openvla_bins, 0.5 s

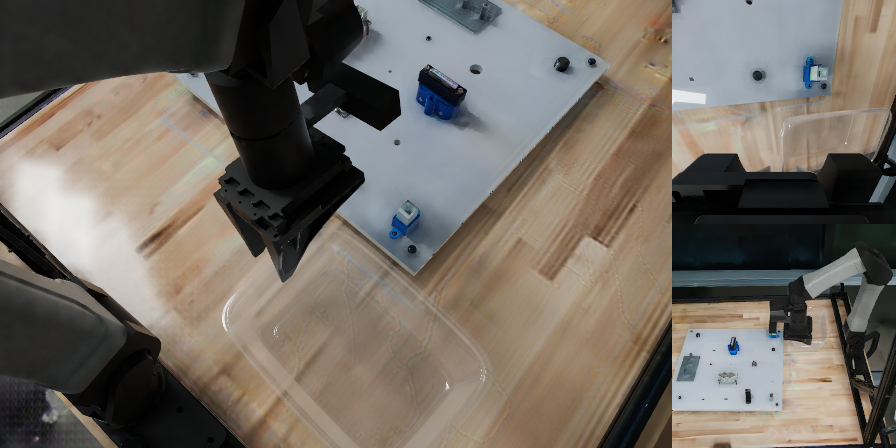R -61 32 500, 17 61 78, 68 50 -54, 40. Camera 535, 0 -45 -89

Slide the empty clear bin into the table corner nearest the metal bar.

129 133 137 128 128 128 137
